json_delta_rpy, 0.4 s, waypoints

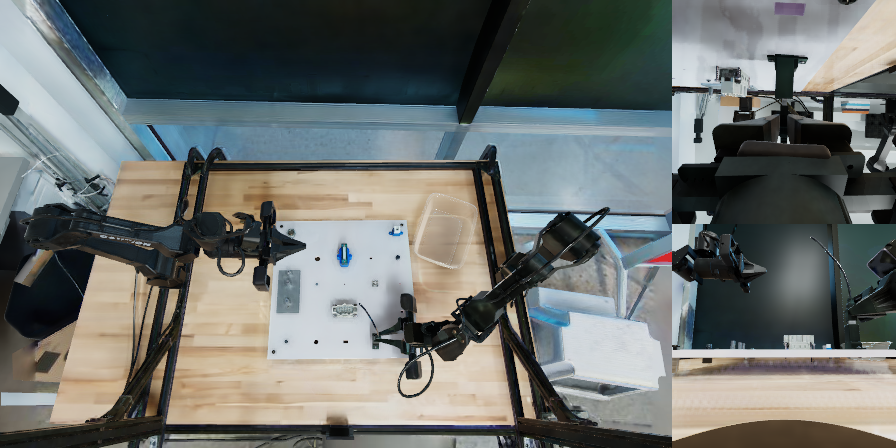R 364 159 97, 92 -2 -39, 1 100 -3, 7. Camera 464 279 1022, 0 -41 -91, -100 1 -1

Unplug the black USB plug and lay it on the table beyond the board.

{"arm": {"position": {"x": 1.4, "y": 2.7, "z": 7.2}, "rotation": {"roll": 0.5, "pitch": -1.2, "yaw": 0.3}, "grip": 0.00}}
